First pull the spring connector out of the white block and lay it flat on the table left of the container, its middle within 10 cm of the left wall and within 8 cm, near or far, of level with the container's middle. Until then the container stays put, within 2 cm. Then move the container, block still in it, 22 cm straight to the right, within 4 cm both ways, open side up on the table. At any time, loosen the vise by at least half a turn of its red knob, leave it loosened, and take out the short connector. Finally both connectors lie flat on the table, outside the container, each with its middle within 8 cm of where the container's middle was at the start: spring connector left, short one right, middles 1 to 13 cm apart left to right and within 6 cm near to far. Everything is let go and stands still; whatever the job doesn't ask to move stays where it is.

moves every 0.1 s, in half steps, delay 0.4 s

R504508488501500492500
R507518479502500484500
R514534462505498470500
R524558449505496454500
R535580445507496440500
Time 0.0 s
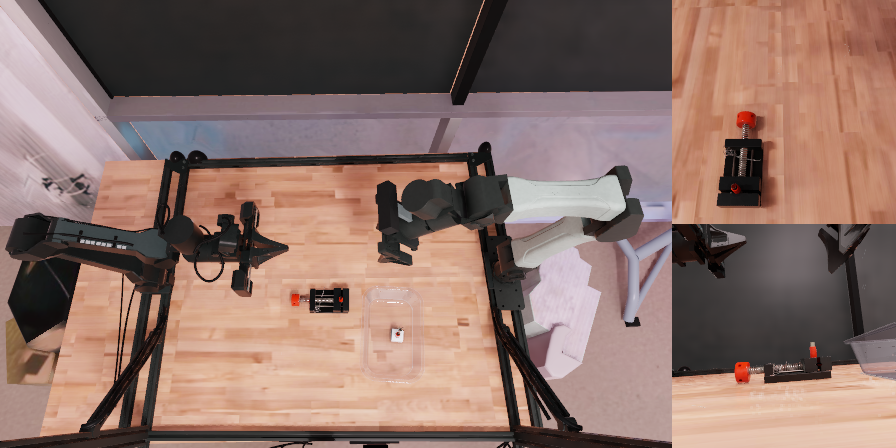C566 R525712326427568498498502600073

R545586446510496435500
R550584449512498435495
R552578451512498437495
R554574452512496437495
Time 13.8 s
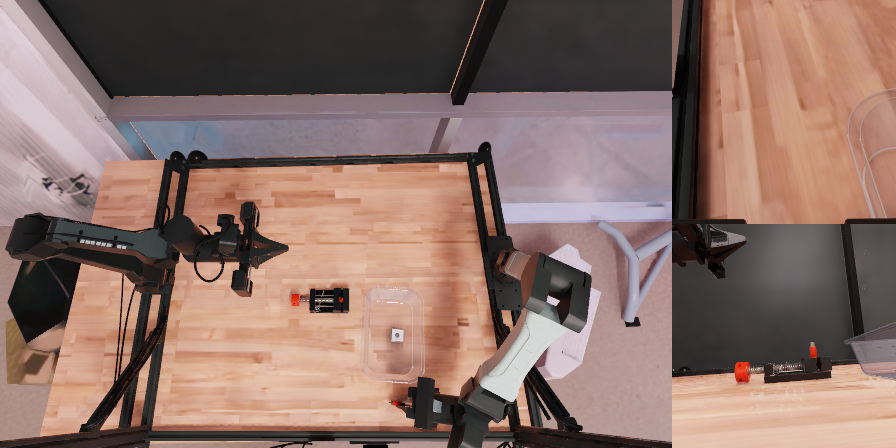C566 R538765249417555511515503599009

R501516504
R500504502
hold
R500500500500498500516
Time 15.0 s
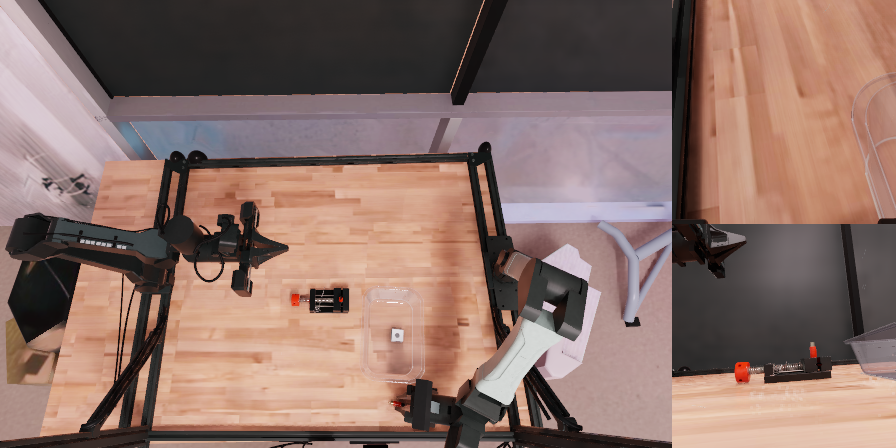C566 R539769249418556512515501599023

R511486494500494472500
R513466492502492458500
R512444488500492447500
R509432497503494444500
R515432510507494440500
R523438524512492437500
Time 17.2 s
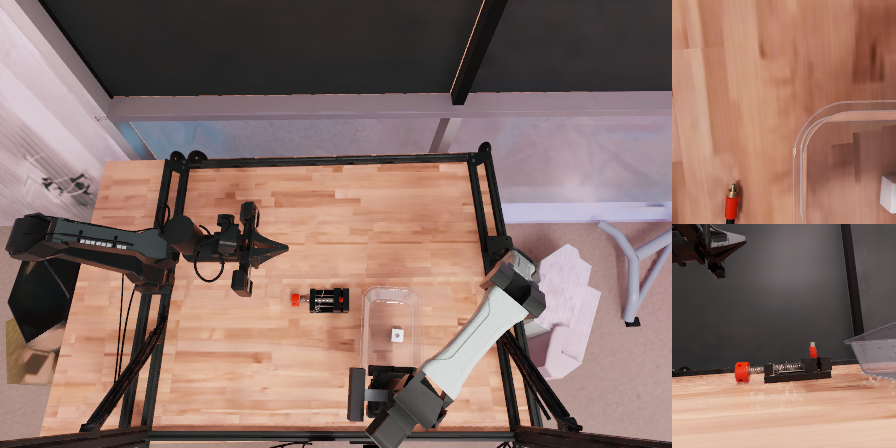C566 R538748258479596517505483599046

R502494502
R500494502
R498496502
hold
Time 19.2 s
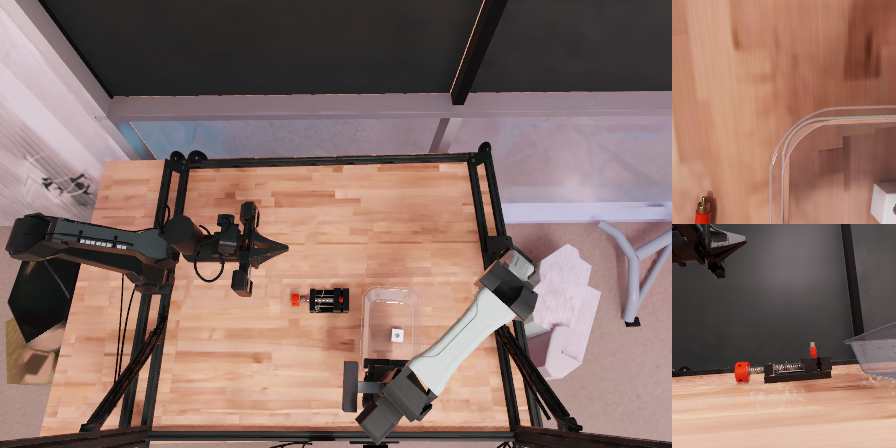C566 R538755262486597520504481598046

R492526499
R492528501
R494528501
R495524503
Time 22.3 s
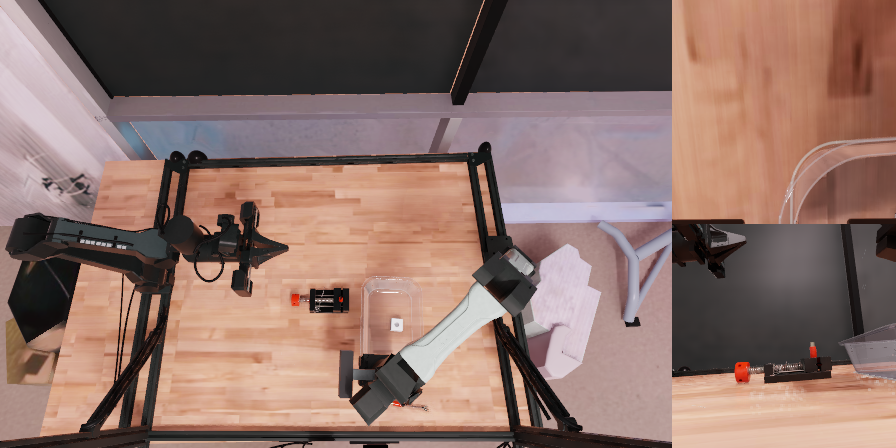C566 R536762271487597521502480598009

R483482572490494511492
R483484572490494511492
R483486572492494513492
R485486571492494513492
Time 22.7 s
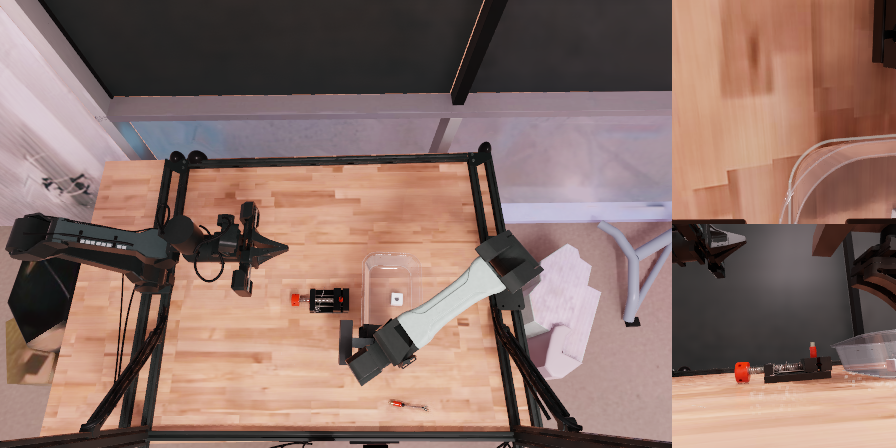C566 R537762287489597522502478598009

R484486564492494513492
R485486544492494513492
R484488536492494513492
R486488528492494513492
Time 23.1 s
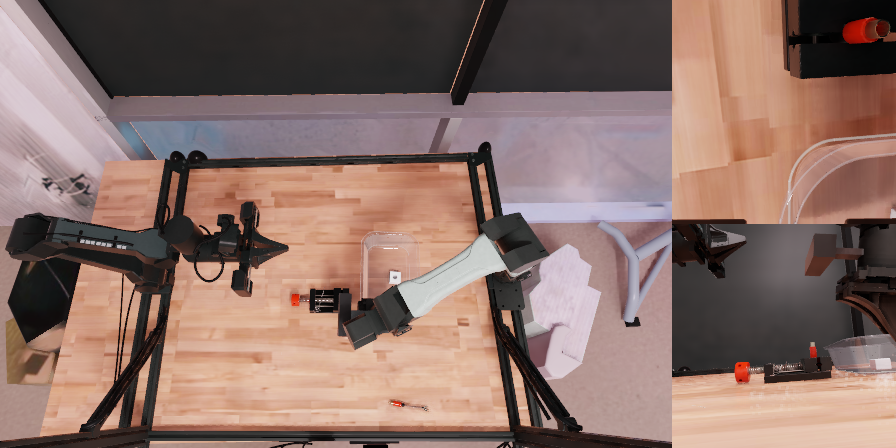C566 R536762301490597522503478598009

R486490528492496513492
R484490524492498513492
R485490518492498513492
R487490506490496511492
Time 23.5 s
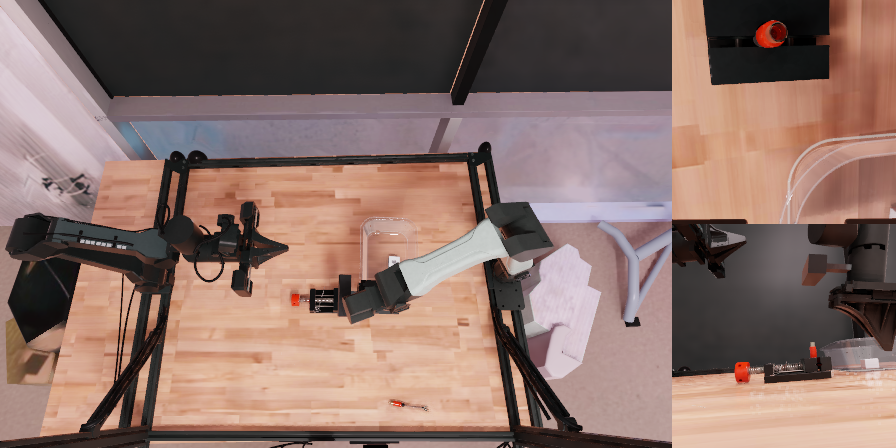C566 R536761310490597522502478598008

R489492504490498513492
R489494504490500513492
R489496506490502513492
R487496506490502513492
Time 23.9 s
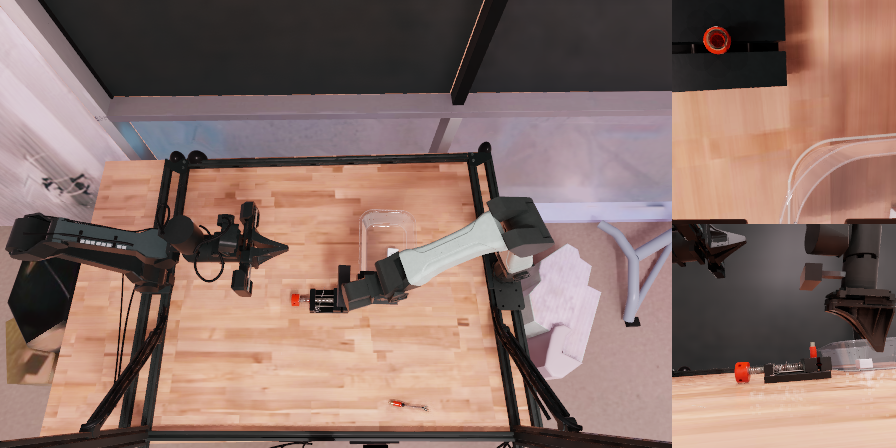C566 R536762316489597522502478597008

R490496502490502513492
R490494497490502513492
R491494495490500511492
R489494492490500511492
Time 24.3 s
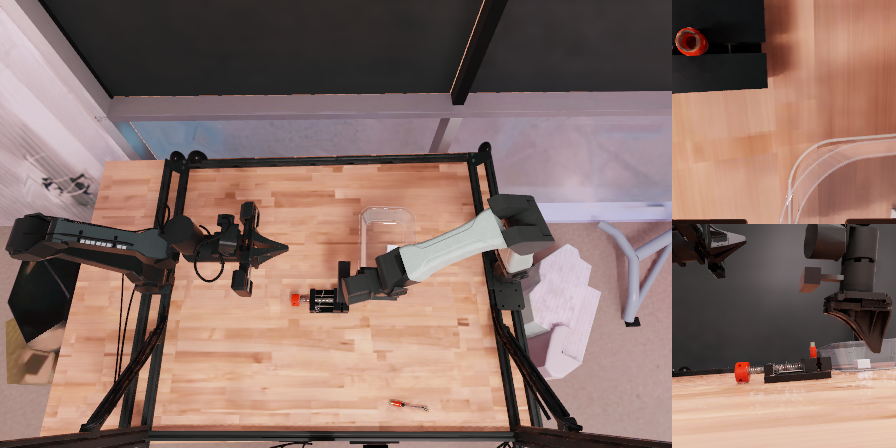C566 R536762318489597522502478597008

R489494492490500511492
R489494490490500511492
R489494490490500511492
R489494490492500511492
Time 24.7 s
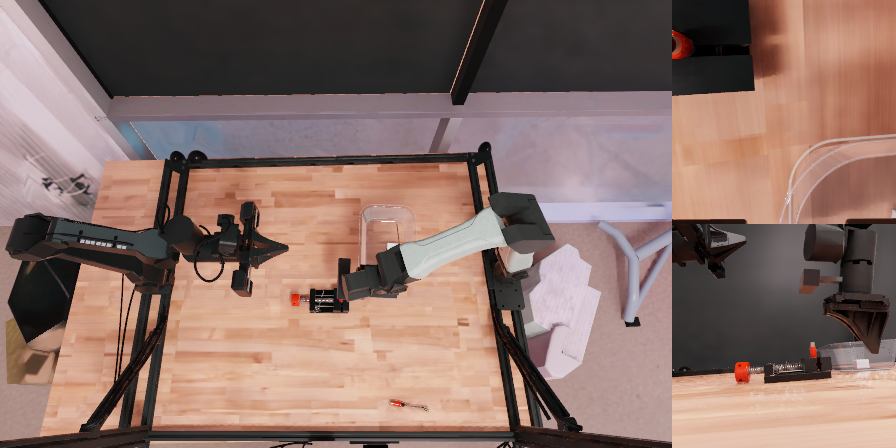C566 R535762319489597522503478597008

R491496491493500509492
R491498491495500505492
R491500491495500503492
R491500491
R491500491
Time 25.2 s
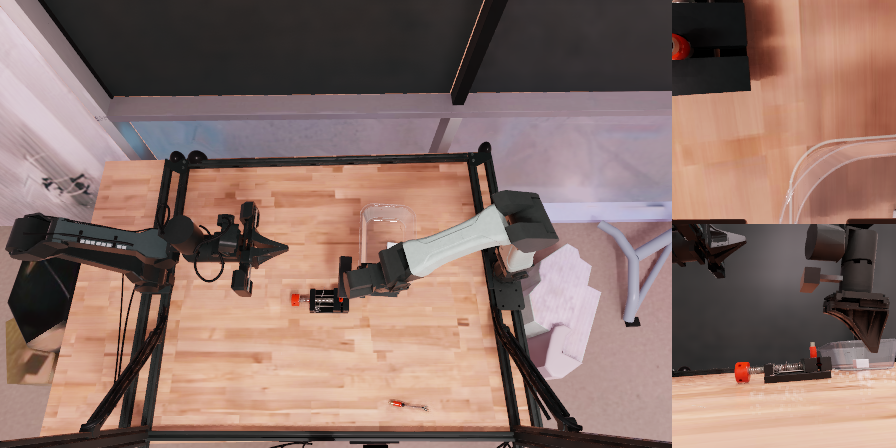C566 R535762319486597521504479598008

R493500491
R493500493
R495500493
R497500495
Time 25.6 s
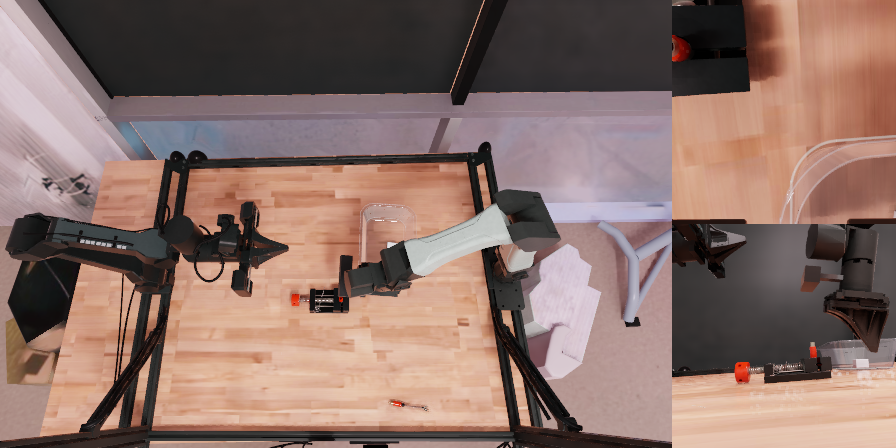C566 R535761319485597520504480598009

R497500495
R497500495
R496498497
hold
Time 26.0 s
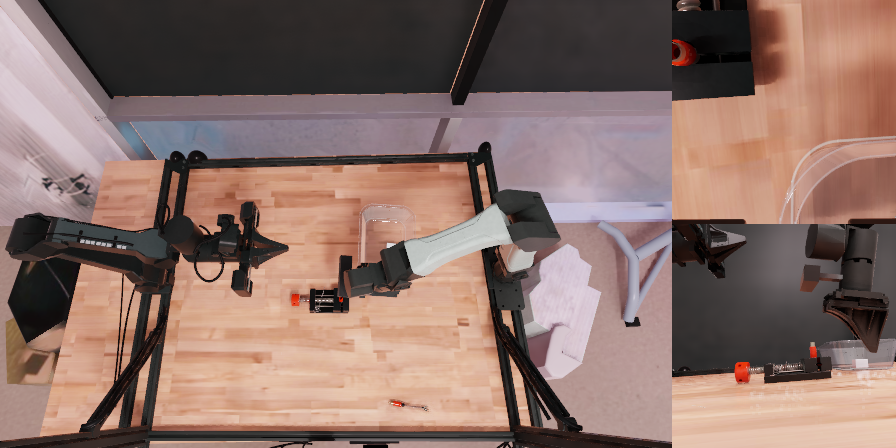C566 R535762319485597519504481598009

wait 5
R504502503
R504502503
R504502503502500500530
R504502503502500500530
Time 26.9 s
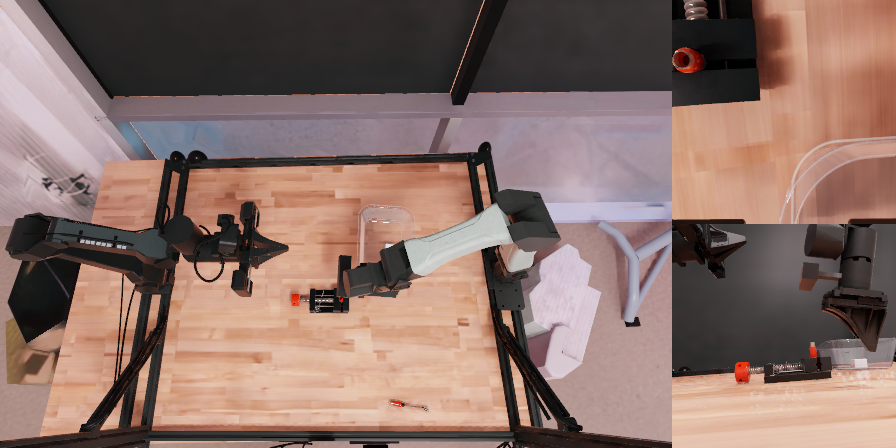C566 R534761318484597518504482598009

R503502505502500498526
R514502516509502495505
R519500519509502493500
R518500517509502493500
R518500517509500493500
R518500515509500493500
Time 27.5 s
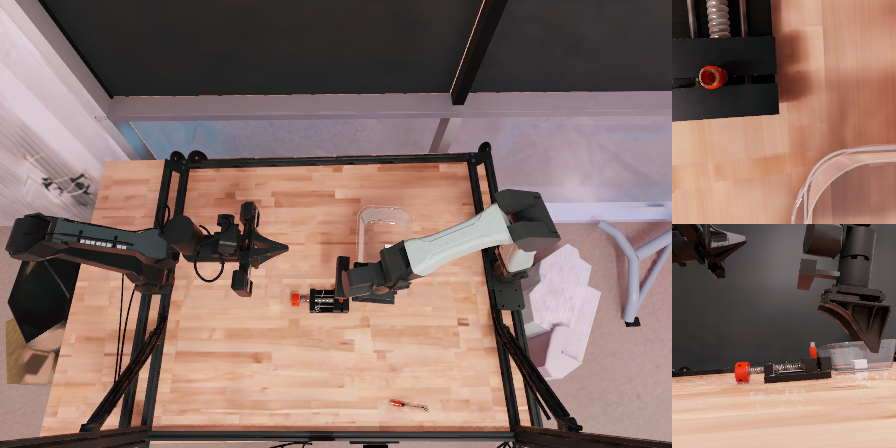C566 R532761316481597514504487599040

R519486509507502493500
R520470503505502495500
R513446496
R504422488502502502500
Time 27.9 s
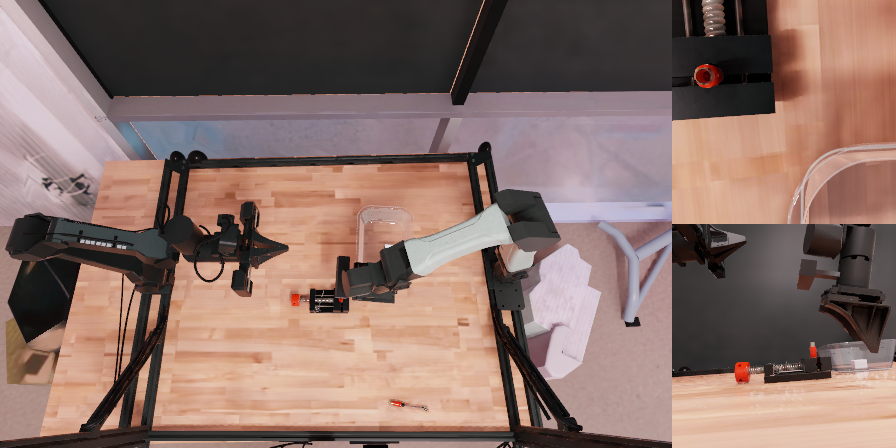C566 R532761317482597515504485599038

R476416482506498511500
R462422482511494518500
R442442483515492519500
R429460485519492519500
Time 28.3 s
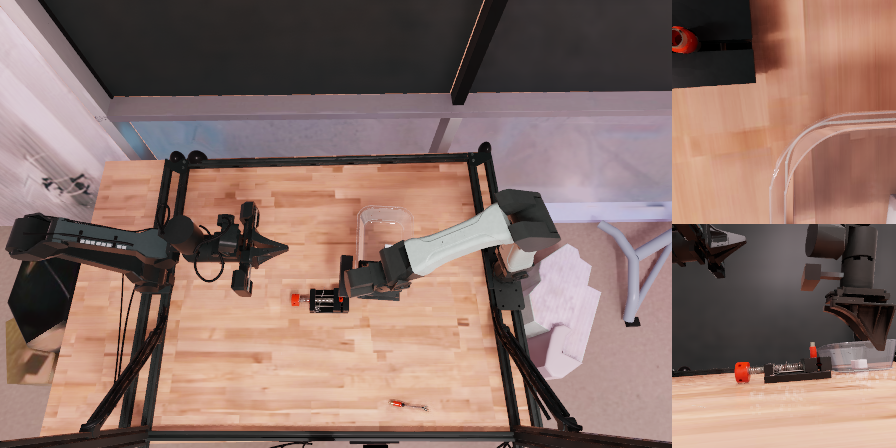C566 R536759318488597519504482598038

R417474485521492519500
R416490483524490516500
R418496483524490516500
R412494480522488517500
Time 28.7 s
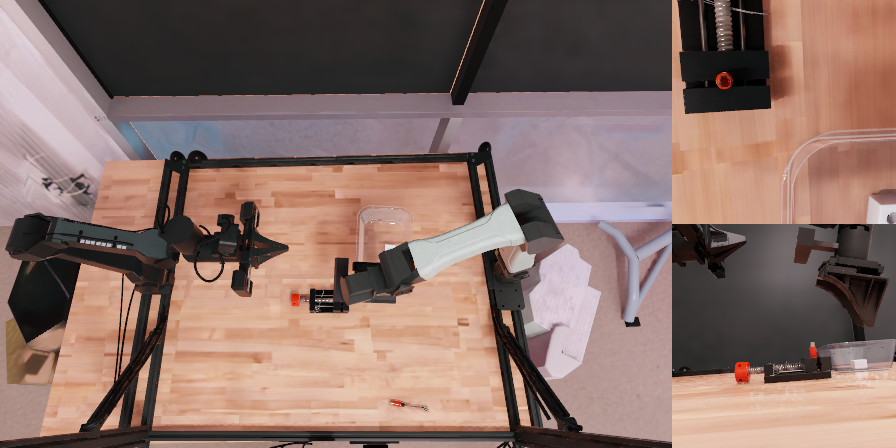C566 R530749315479595523502477597038

R410494482522488517500
R406496480523486520500
R404504477523486520500
R407510474523486522500
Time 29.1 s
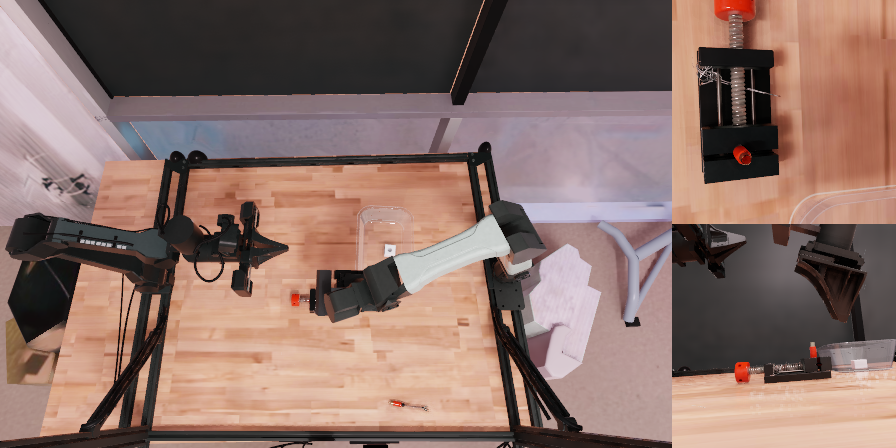C566 R517747312471590532501466594038

R409516472521486521500
R415516475517488521500
R425512476513488518500
R433510478509490518500
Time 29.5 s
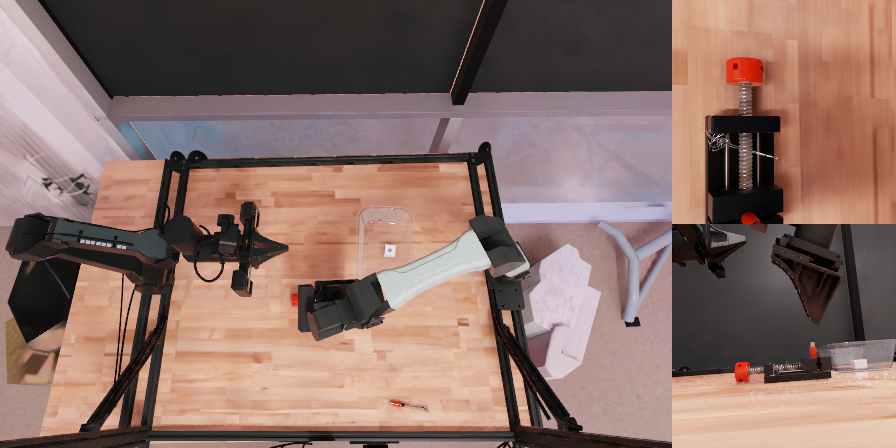C566 R505748309463583541499456590038

R443506479508492515500
R449506478506492515500
R457506479504492513500
R460508482502492510500
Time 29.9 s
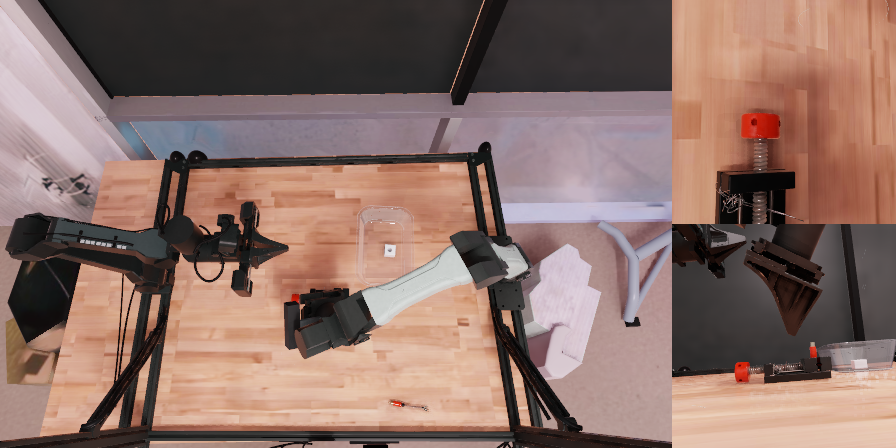C566 R496751306456577546497448585038

R464506482503494509500
R464508482500494510505
R465508480498494510505
R469510479499494508500
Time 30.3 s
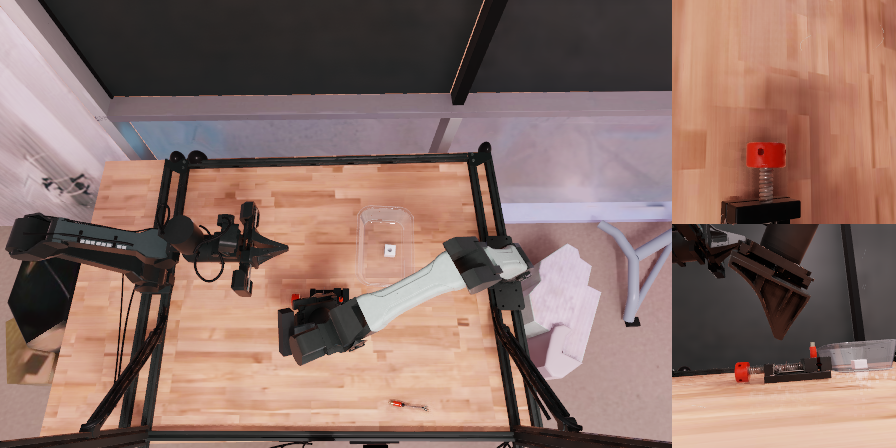C566 R492752305452573547497445583038

R472510482499496506500
R476508482499496506500
R478504485499496506500
R480502487499496506500
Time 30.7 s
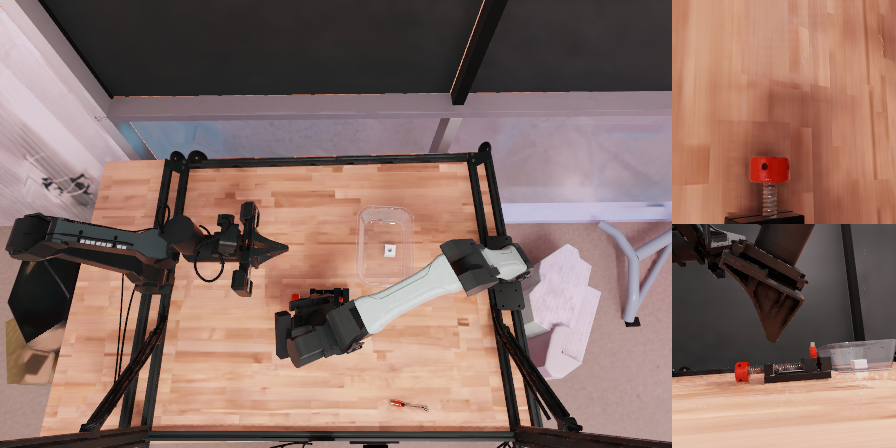C566 R489753304450572548498444583043

R480502487499496506500
R482502487499496506500
R484502487499496504500
R489502492
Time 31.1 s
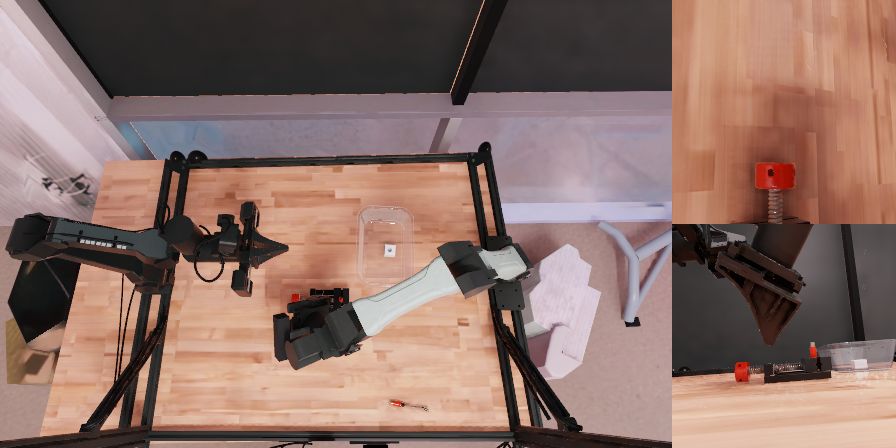C566 R488754303449572548498444583043

R493502495
hold
hold
hold
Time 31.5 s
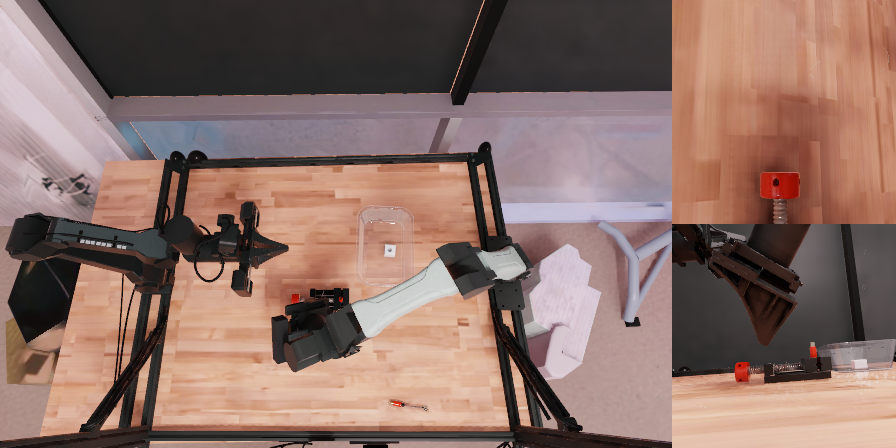C566 R486754302447571547498444583043

hold
R493514509
R483528518500498498500
R476542525
R473546528
R474544535
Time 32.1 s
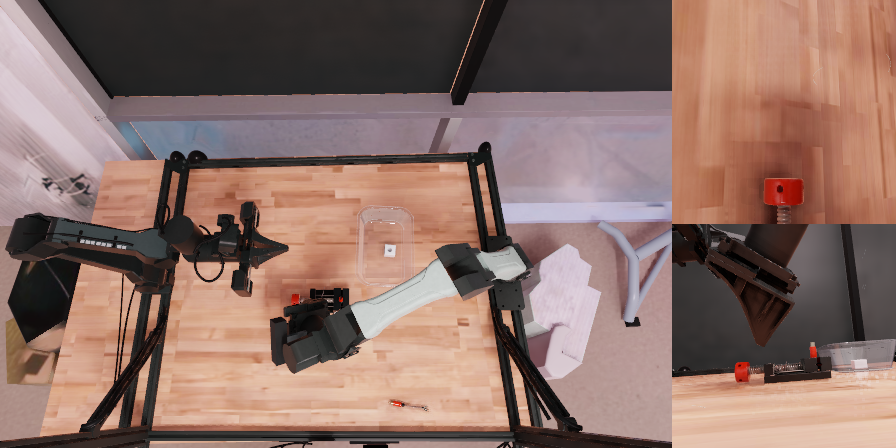C566 R486754301446571546497444583043

R484532528
R486526522
R488524514
R490528513
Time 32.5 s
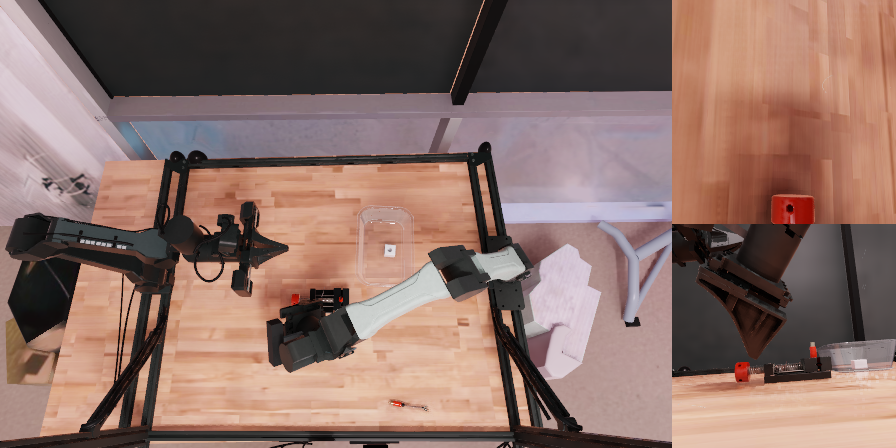C566 R482759303446570547496442582043

R492528515
R491526517494502497500
R491522517494502497500
R490520515494502499500
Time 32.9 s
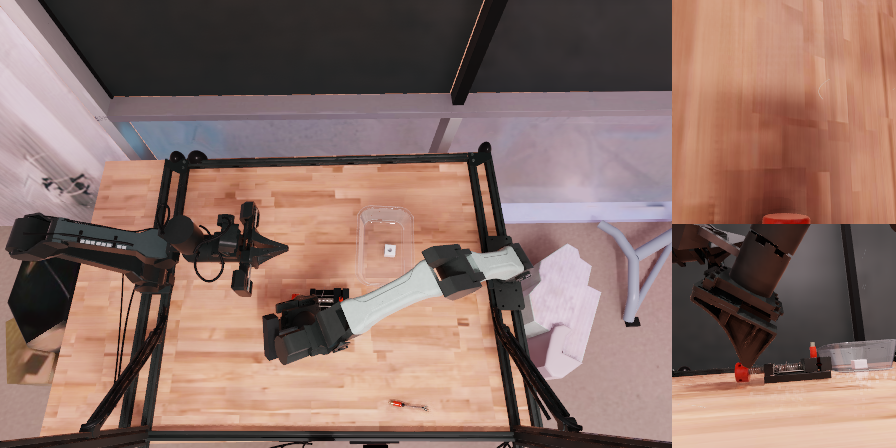C566 R480762305445569547497442581043

R490516513494500499500
R490514511494500499500
R493510507494500499500
R495510507494500499500
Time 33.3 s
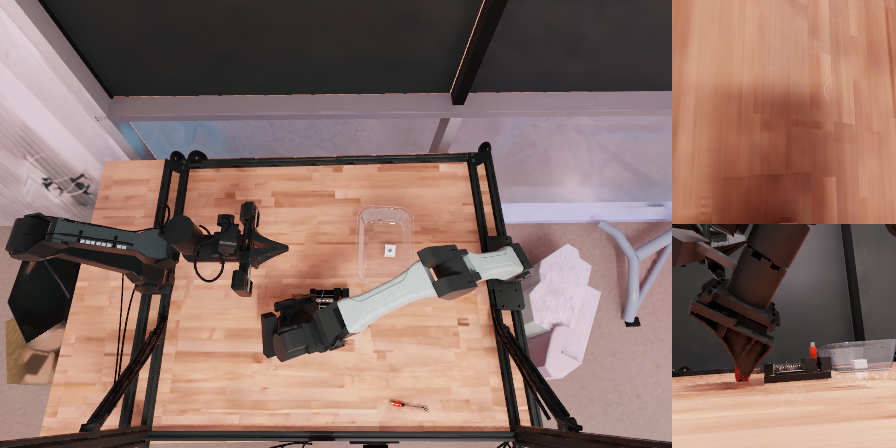C566 R479765307446569548497442581043

R497508506
R497506506
R499508506
R499508508
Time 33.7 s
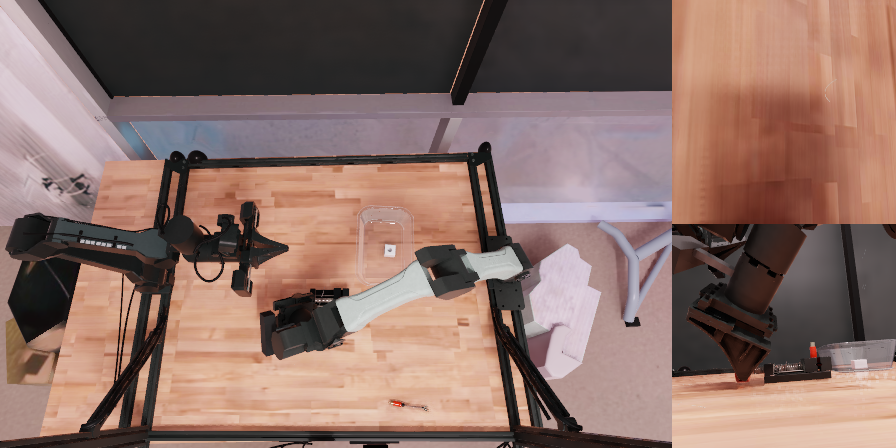C566 R478766308446569548497442581043

R499506506
R501504506
R502504502
R502504498
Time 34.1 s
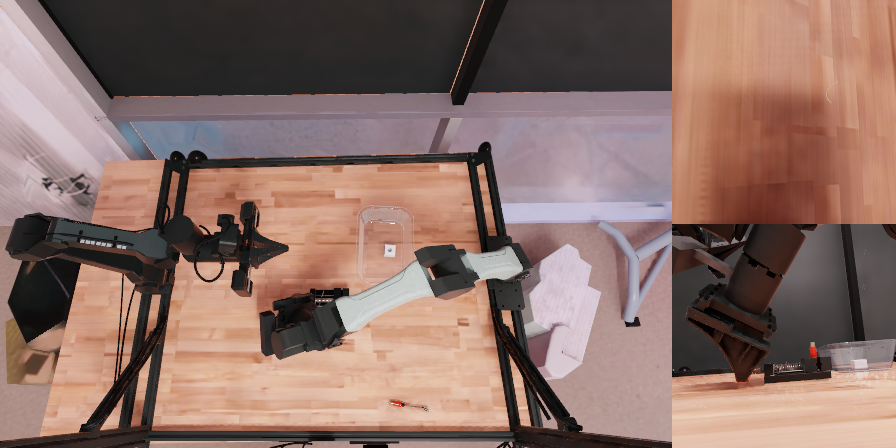C566 R477766308446570547497443582043

R502502498
hold
hold
hold
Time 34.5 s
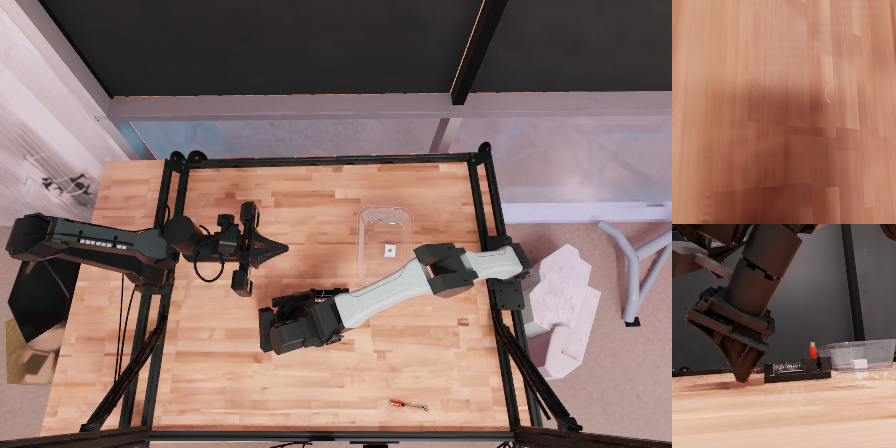C566 R477766309446571546497444583043

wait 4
R504502499500500500474
R504502499500500500474
R502502498500500500485
R504502499500500498489
R504502499500500498489
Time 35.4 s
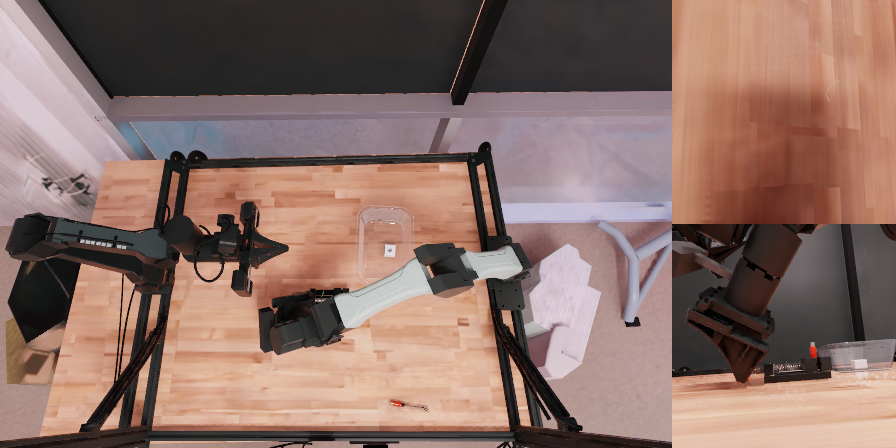C566 R477766309446571546497444583037

R502502498500500500489
R503506492486500498490
R504510486472498496490
R505508483456496495490
R505508481442496495490
R505506481434496494490
R505506479432496494490
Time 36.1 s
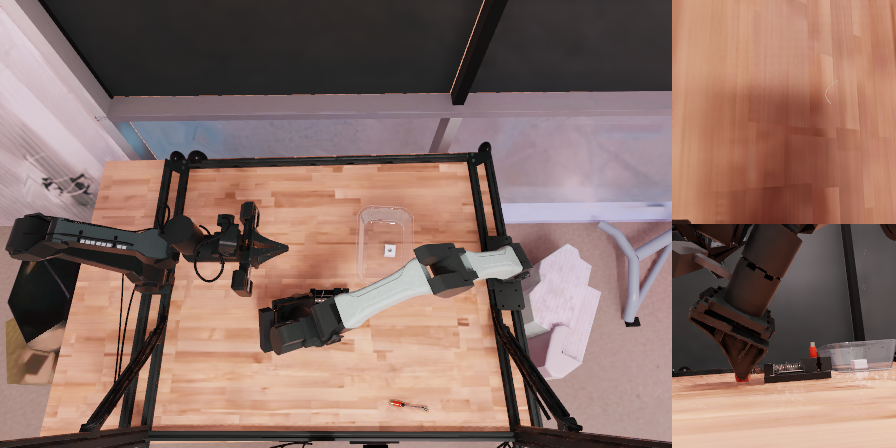C566 R477766309446570546497444583029

R505506479434496494490
R505504479434494494490
R507502479434494494490
R507502479436494494490
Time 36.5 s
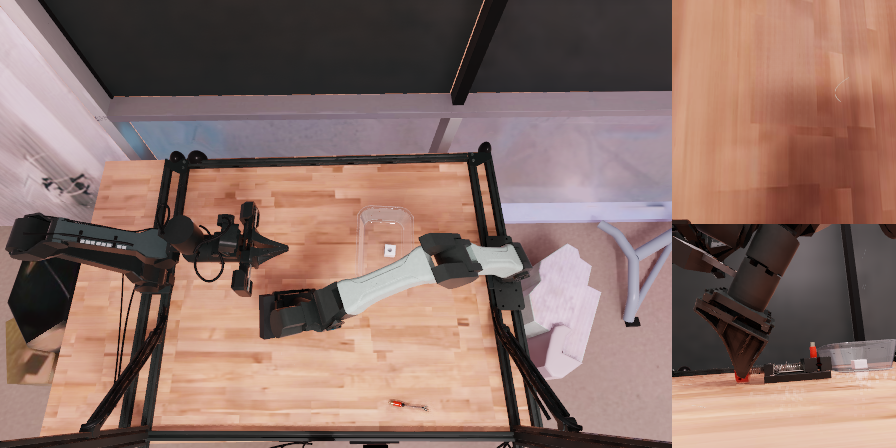C566 R477766309446578531498462593029

R507502479436494494490
R507500479438494495490
R509500479440494495490
R509498479440494497490
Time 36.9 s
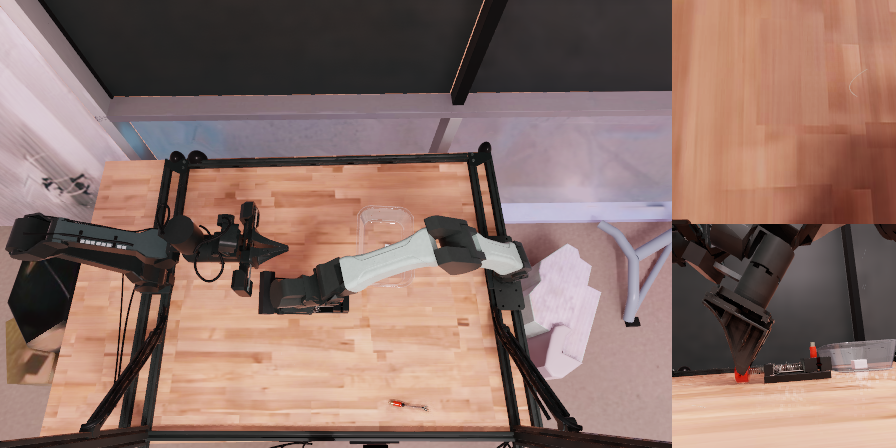C566 R477766309447584507498490599029

R509498481442494497490
R509496481442494495490
R508498485448494496490
R508498489452496497490
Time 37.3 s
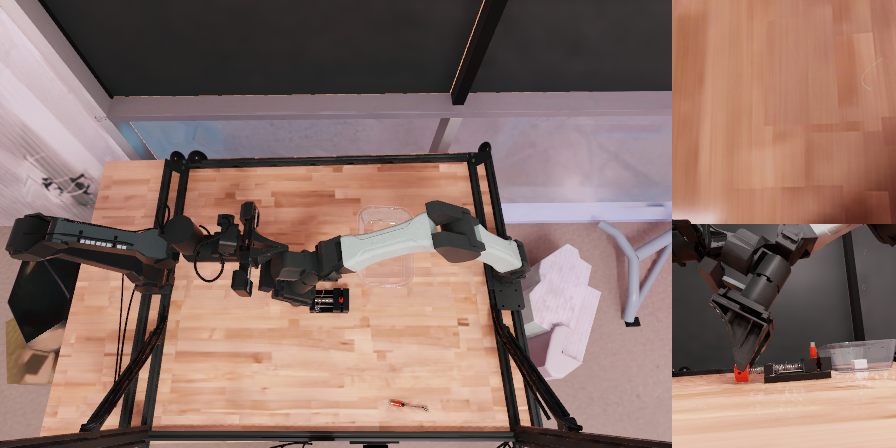C566 R477766309448584483498519598029

R505502493462496496490
R504504499474498498490
R504504499484498498514
R504506499490498497513
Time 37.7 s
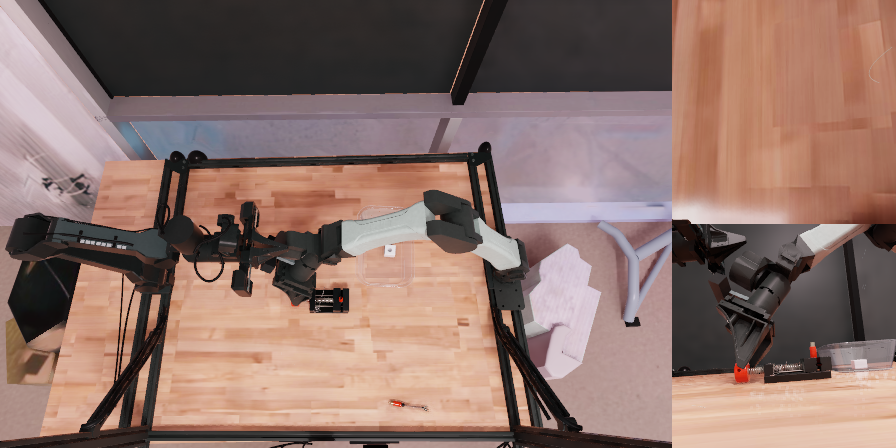C566 R477766309447576463499543590029

R504504499494498497510
R502506500
R499506504
R499506504
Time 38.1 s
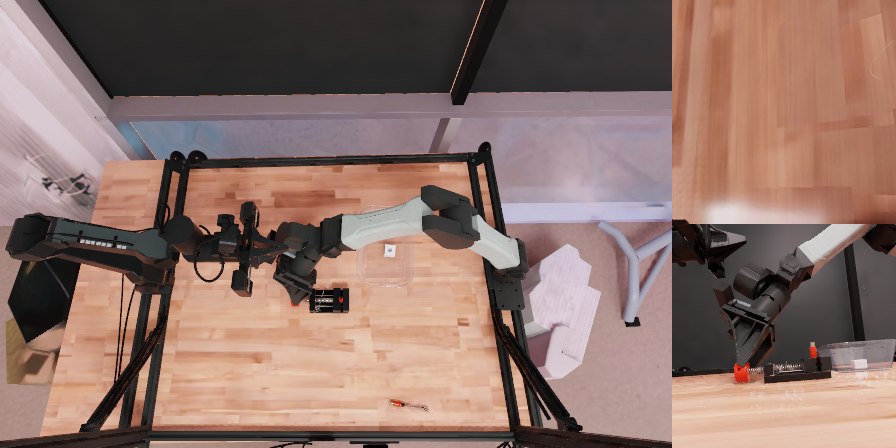C566 R477766309447571454498554584038

R499506504
R499502506
R496500514514502500500
R495504519528504500500
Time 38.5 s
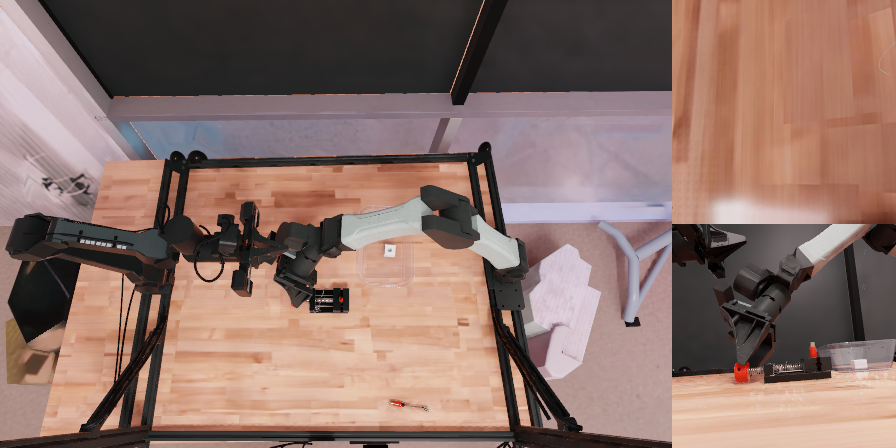C566 R477766308448571452498555583039

R494502523544506501500
R494498525559506501500
R493496531568508502500
R495492534572506505500
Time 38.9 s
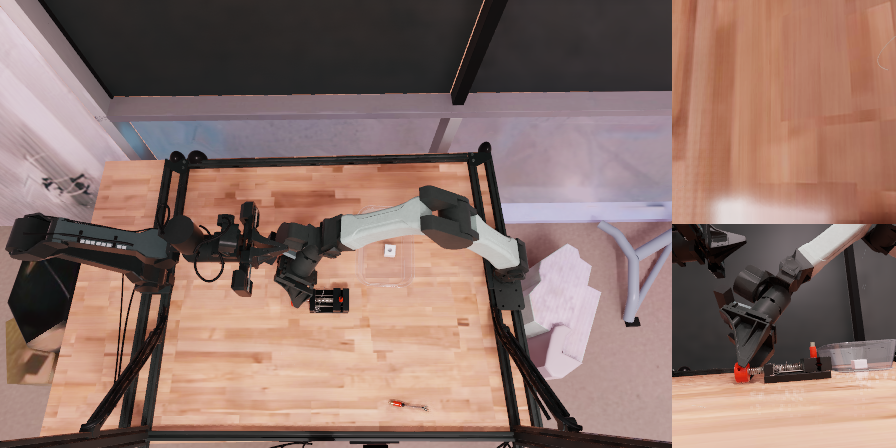C566 R478767308449571452498555583039

R495488536574506505500
R495482536572506505500
R497478536572506505500
R497474532570506505500
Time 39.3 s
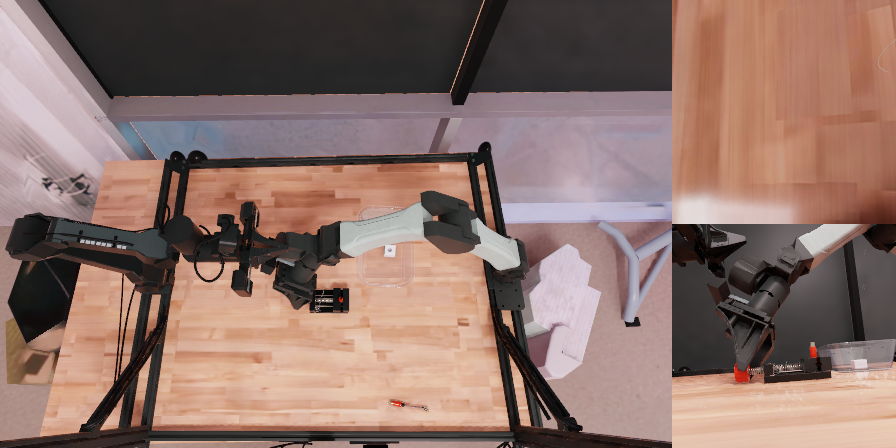C566 R478768308450579465498540592039

R496472526566506504500
R496474516564504504500
R498480514564504504500
R504486515564504502500
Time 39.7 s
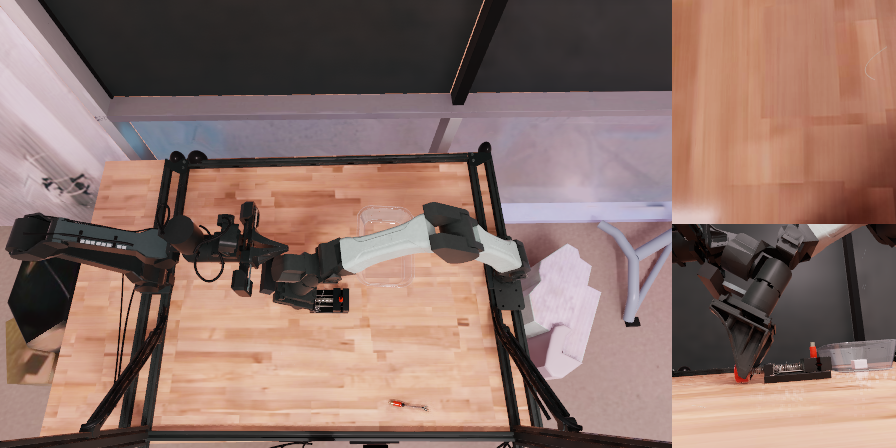C566 R478769309449585490498511599039

R505486517565504500500
R504482517563502500500
R502480514559502501500
R502480510554502502500
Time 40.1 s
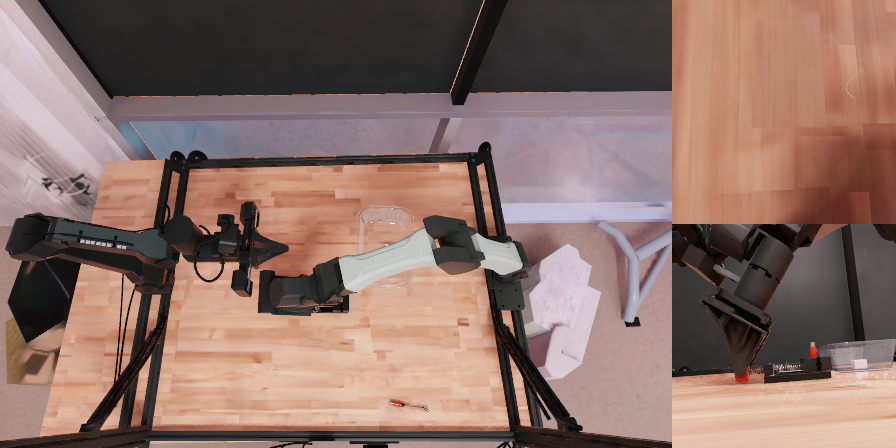C566 R477767309447583514499483599039

R503486509542500500500
R503492505531500499500
R504494503520500499500
R504494501512500498500
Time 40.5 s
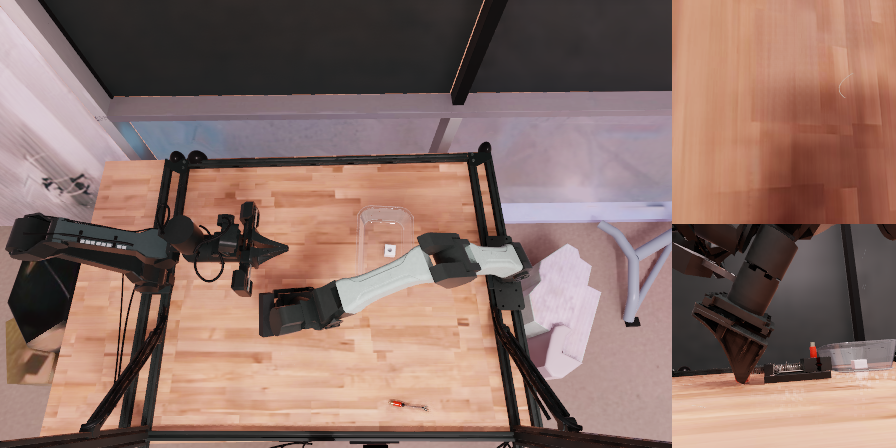C566 R477768309447577534498458591039

R504496501510500498500
R504496501509500497500
R504496501509500497500
R504496501509498497500
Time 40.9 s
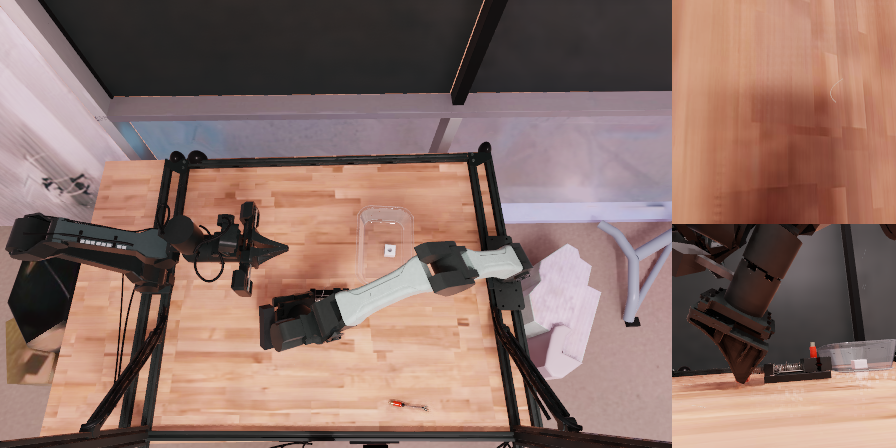C566 R477767308446572543498448585039

R504496503507500497500
R504496503
R504496503
R504496503
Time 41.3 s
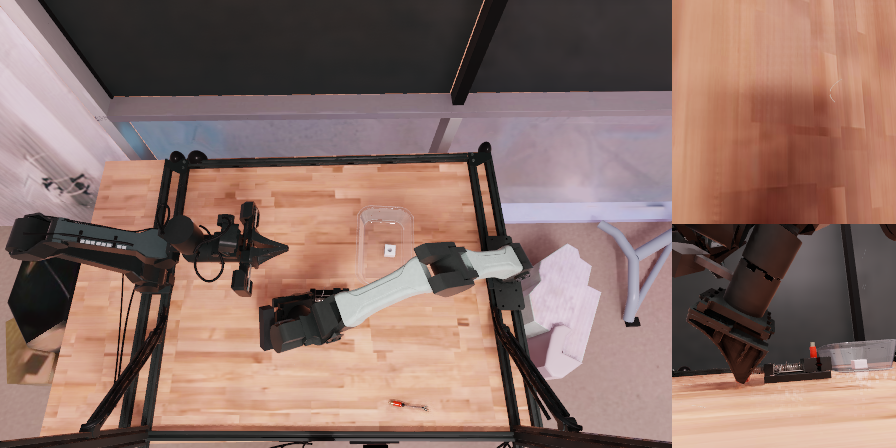C566 R477767308446572544498446584039

R502498500
hold
hold
R496498499
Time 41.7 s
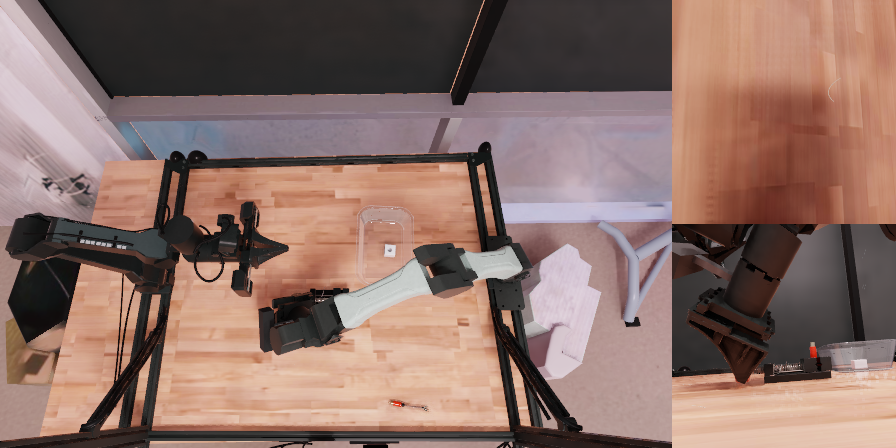C566 R477767309447571546498444583039

R496498497
R496498497500498502478
R496498497500498502478
R496498497497498504487
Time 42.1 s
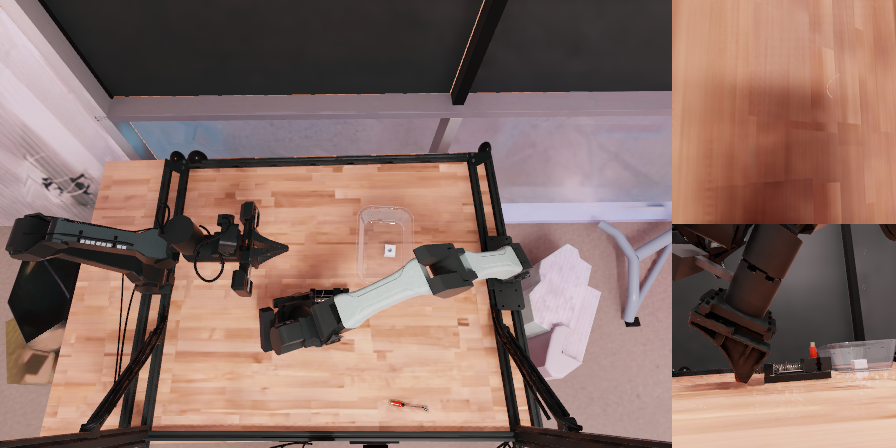C566 R478767309447571547497444583039

R496498497497500504488
R496498497498500502488
R496498497498498502488
R496502489486498502490
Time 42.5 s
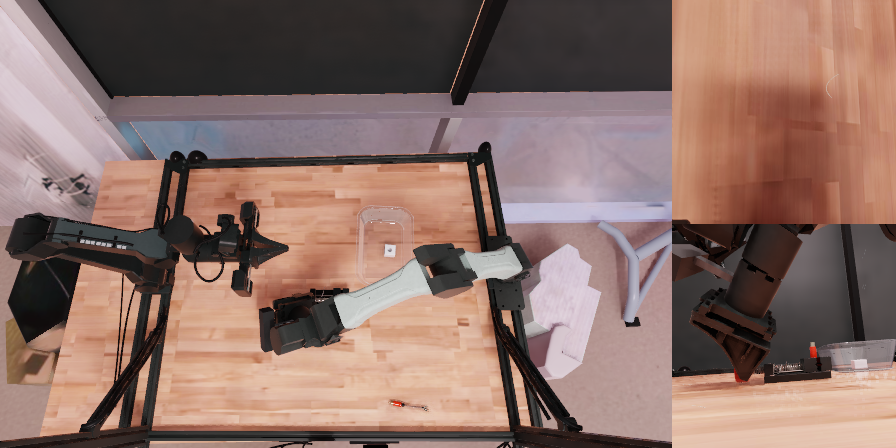C566 R478767309447571547497443582030

R497506481472496500490
R497506479456496499490
R497504477439496499490
R497504477429496499490
R497502477427494499490
R497502477429494499490
R499500478432494498490
R499498478434494498490
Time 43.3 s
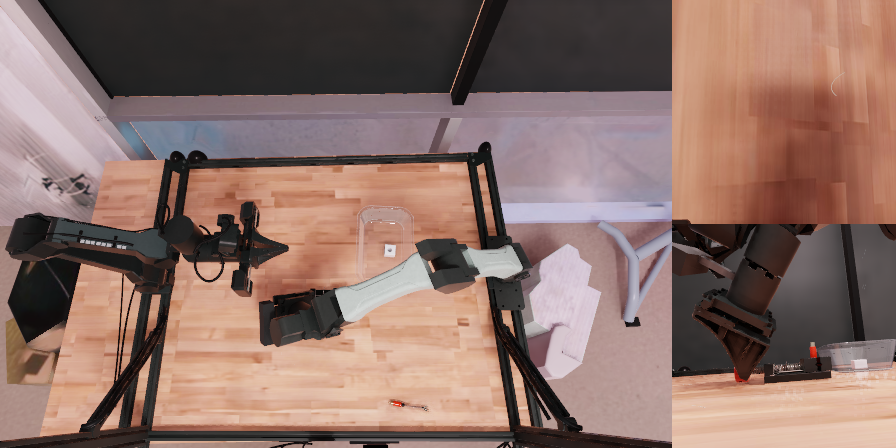C566 R478767309448576538497454589029

R499498478436494498490
R499496478435494500490
R501496478435494500490
R501494480437494500490
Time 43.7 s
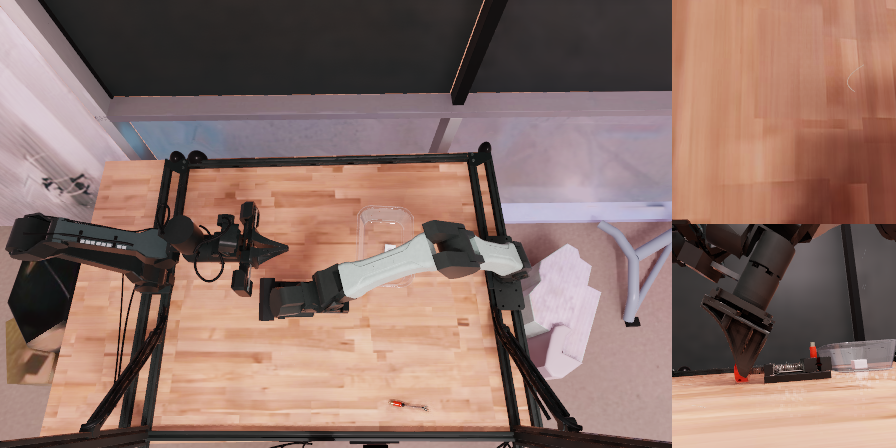C566 R478767309448585514498482598029

R501494480437496500490
R501492480439496501490
R501492482441496501490
R500494486445498502490
